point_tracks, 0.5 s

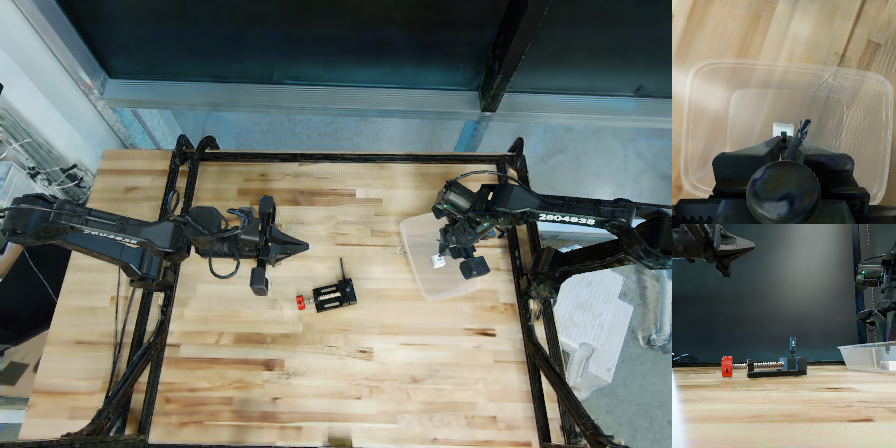R 256 67 1018, -30 48 82, -32 -86 39, 7. Camera 1029, -1 -42 -91
0: (471.3, 228.3, 0.920)
1: (445.5, 257.2, 1.013)
2: (440.9, 247.2, 1.024)

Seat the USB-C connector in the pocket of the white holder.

0: (454.5, 228.1, 0.869)
1: (428.8, 256.6, 0.965)
2: (425.7, 248.7, 0.973)
